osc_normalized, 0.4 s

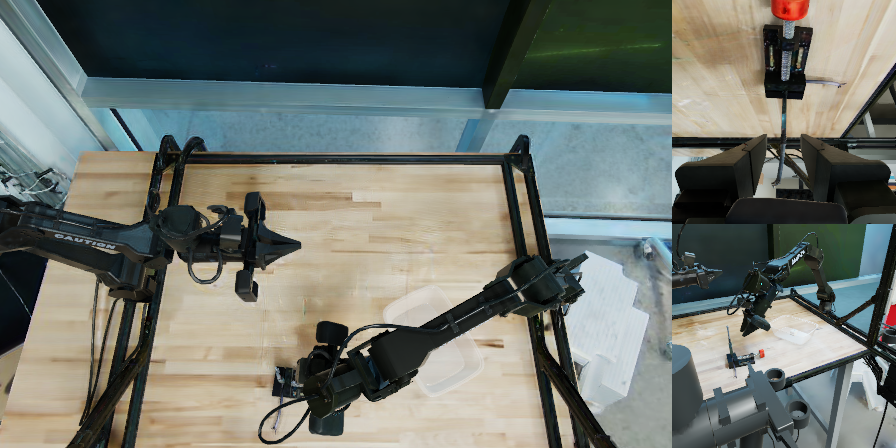R 527 197 134, 61 -6 -79, 6 100 -2, 31. Camera 472 304 1032, 0 -43 -90, -100 0 0

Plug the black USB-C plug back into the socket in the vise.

done
